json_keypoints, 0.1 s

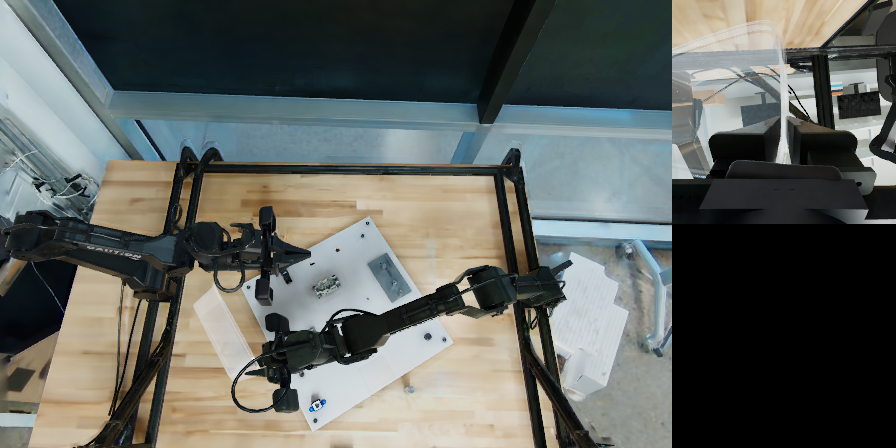R 654 190 159, 90 21 -38, -18 98 12, 4. Camera 477 272 1062, 1 -41 -91, -100 0 0
{"arm": {"points": [546.3, 164.9, 204.8, 656.4, 178.3, 157.5, 652.1, 201.8, 160.3]}}

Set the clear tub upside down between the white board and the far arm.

{"arm": {"points": [571.2, 152.8, 178.2, 684.2, 173.1, 141.9, 679.8, 192.4, 144.3]}}
